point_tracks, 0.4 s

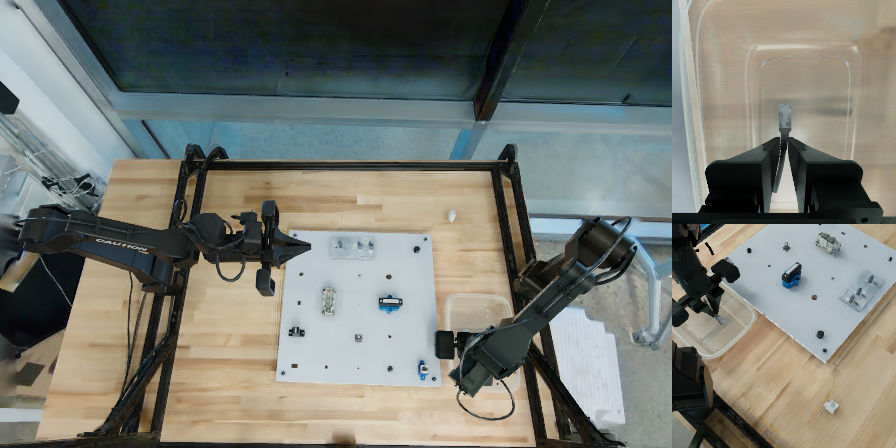R 318 290 985, 2 25 97, 100 3 -3, 8. Camera 1038, -1 -42 -91
0: (484.3, 346.3, 0.869)
1: (462.1, 344.1, 0.986)
2: (473.7, 344.6, 0.985)

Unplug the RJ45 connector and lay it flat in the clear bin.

0: (484.1, 346.4, 0.871)
1: (458.4, 344.1, 0.988)
2: (476.9, 344.9, 0.986)
